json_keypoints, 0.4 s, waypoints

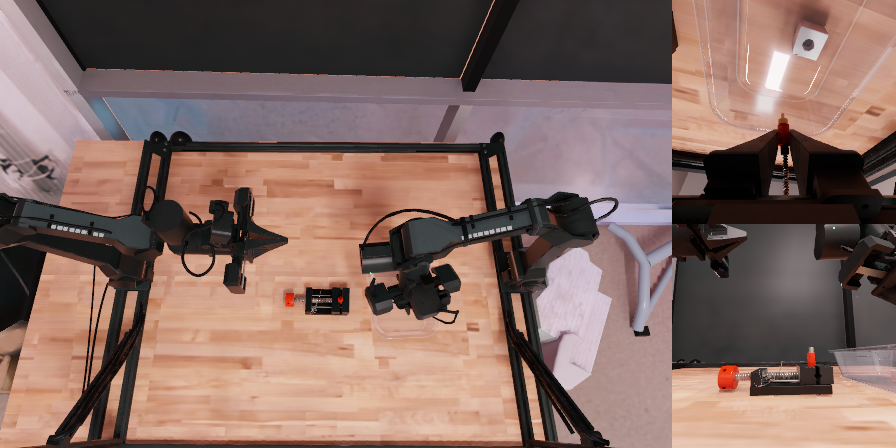R 276 88 97, -11 39 -91, -96 -29 -1, 10. Camera 478 299 1037, -4 -40 -92, -100 1 4
{"arm": {"points": [289.0, 41.3, 207.0, 290.3, 92.8, 97.5, 261.2, 84.0, 97.3]}}

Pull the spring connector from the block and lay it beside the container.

{"arm": {"points": [279.9, 153.5, 217.2, 293.7, 155.9, 97.6, 275.1, 148.5, 96.9]}}
